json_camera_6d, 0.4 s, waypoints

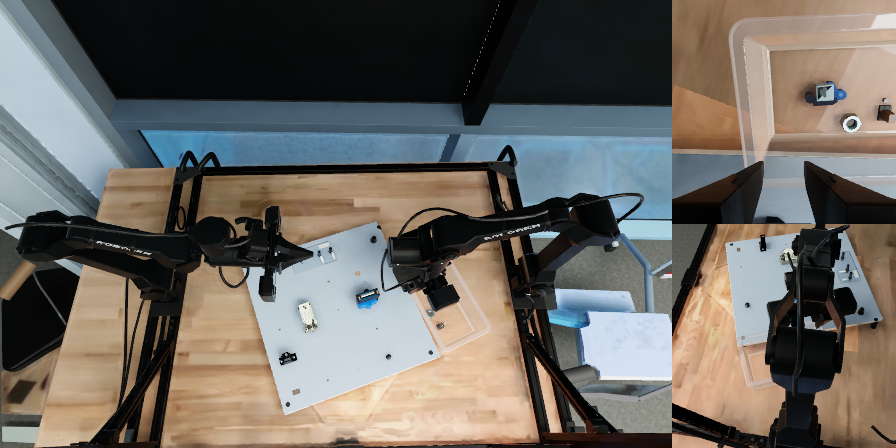R 205 130 1003, -3 44 90, 38 84 -40, 29. Camera 1047, 0 -44 -90
{"arm": {"position": [0.205, 0.130, 1.003], "rotation": [0.926, -0.325, 0.191, 0.375, 0.837, -0.397], "gripper": 0.029}}

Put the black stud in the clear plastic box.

{"arm": {"position": [0.116, 0.016, 1.075], "rotation": [0.944, -0.303, 0.129, 0.329, 0.850, -0.411], "gripper": 0.030}}
